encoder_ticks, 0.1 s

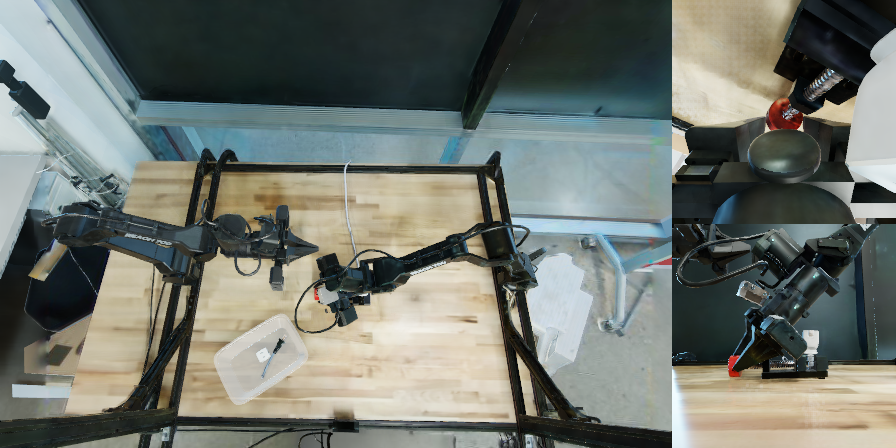R joints 7 123 77 -1 5 -23, 535 52 28, 68 0 -74, -34 88 -32, 38. Camera 482 298 1030, 1 -42 -91, -100 -2 0
2130,3452,2921,2037,2104,1789,38

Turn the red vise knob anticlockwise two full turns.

2124,3451,2917,2040,2091,2087,28
